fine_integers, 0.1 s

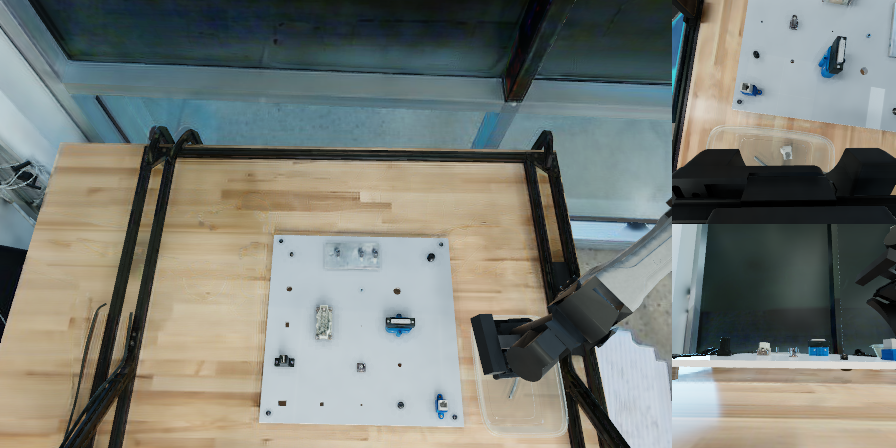R 161 114 86, 34 5 -94, 14 -99 0, 47. Camera 484 285 1009, 0 -42 -91, -100 -2 1
16061,11433,8638,-30567,-2150,-5493,4734

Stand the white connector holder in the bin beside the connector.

13467,11877,13433,-30914,-1993,-5008,7378
